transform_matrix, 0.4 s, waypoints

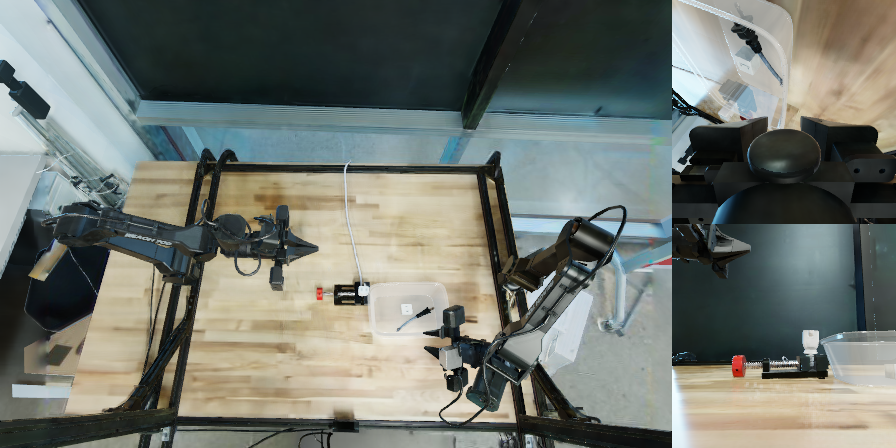R 259 178 88, 68 -27 -68, -8 89 -44, 33. Camera 482 298 1030, 1 -42 -91, -100 -2 0
matrix: -0.725 -0.081 0.684 0.259 -0.355 0.895 -0.271 0.178 -0.590 -0.440 -0.677 0.088; gripper: 0.033

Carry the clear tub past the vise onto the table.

matrix: -0.726 -0.080 0.683 0.259 -0.355 0.894 -0.273 0.158 -0.588 -0.441 -0.678 0.046; gripper: 0.034
